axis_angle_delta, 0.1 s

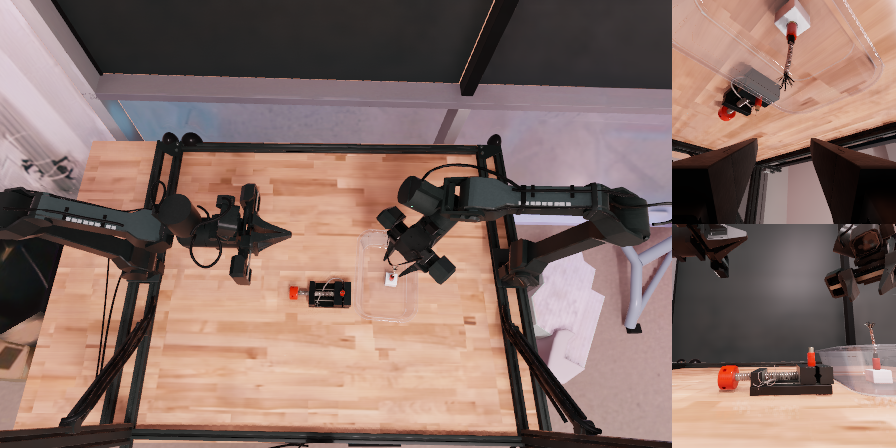R 314 22 154, 49 39 -78, -67 74 -5, 43. Camera 470 312 1025, -3 -40 -92, -100 -1 4

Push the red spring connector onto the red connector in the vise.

position: -0.1 0.1 -1.4; rotation: -0.37 0.68 0.64 8.4; gripper: 4.1
